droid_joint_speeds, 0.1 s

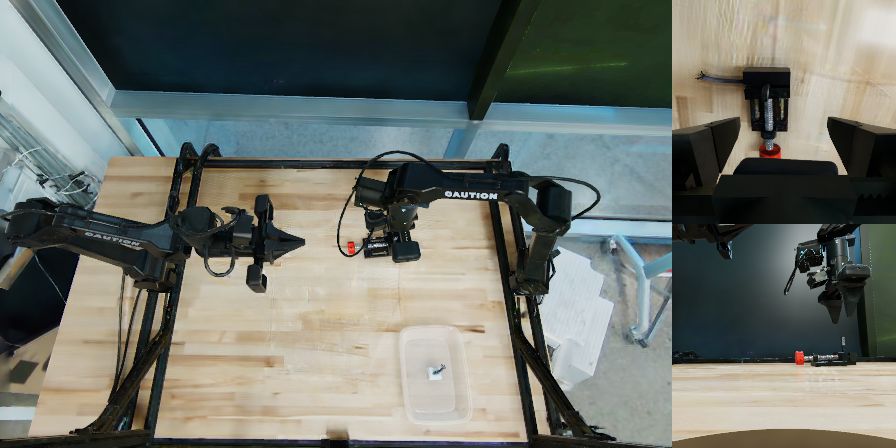R joints -16 107 86 -71 0 -22, 325 -95 125, -2 2 -100, -10 99 2, 78. Camera 474 297 1031, 0 -42 -91, -100 0 0

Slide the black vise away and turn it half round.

[0.15, 1.14, 0.90, -0.49, 0.32, 0.20, 0.00]
